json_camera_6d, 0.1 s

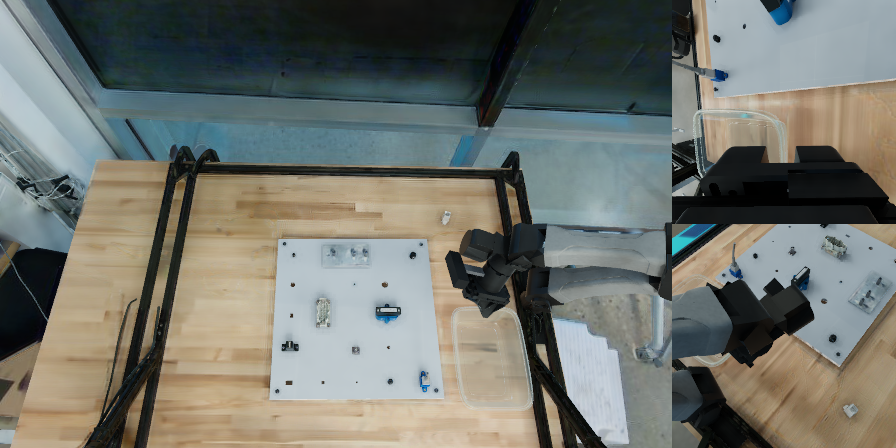R 354 208 1010, -27 76 59, 0 -61 79, 5. Camera 1039, 2 -44 -90
{"arm": {"position": [0.354, 0.208, 1.010], "rotation": [-0.962, -0.219, -0.164, 0.004, -0.611, 0.792], "gripper": 0.005}}

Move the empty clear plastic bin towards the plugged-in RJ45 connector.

{"arm": {"position": [0.352, 0.211, 1.013], "rotation": [-0.962, -0.216, -0.166, -0.002, -0.604, 0.797], "gripper": 0.000}}
